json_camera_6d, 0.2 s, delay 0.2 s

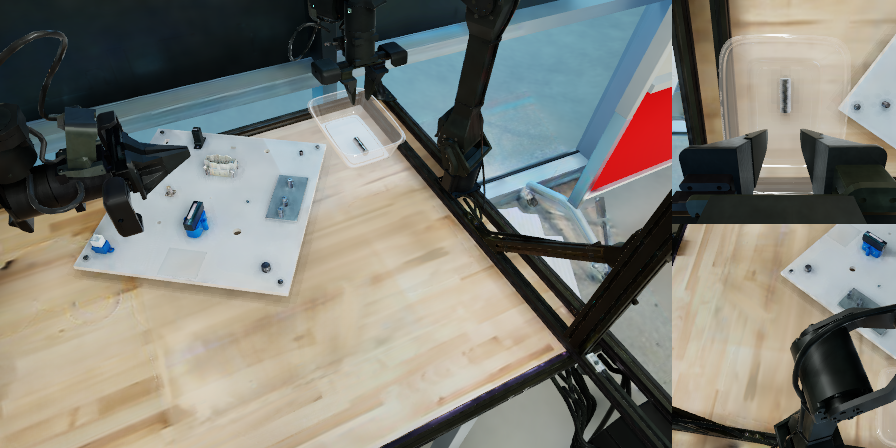R 50 -260 989, 4 71 70, -90 32 -28, 29. Camera 711, 0 -65 -76
{"arm": {"position": [0.050, -0.260, 0.989], "rotation": [0.424, 0.627, -0.653, -0.905, 0.323, -0.276], "gripper": 0.029}}

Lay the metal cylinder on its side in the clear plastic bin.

{"done": true}
